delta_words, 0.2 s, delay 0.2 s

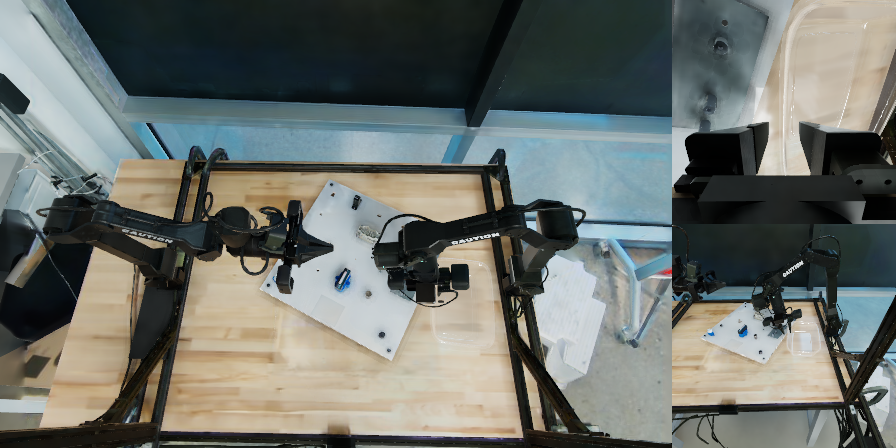R 241 952 264, 29 92 -27, 94 -33 -10, 29. Camera 1023, 0 90 43, 100 0 0

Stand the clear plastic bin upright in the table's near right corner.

R right 7 down 26 near 6 tipaway 0 close 3
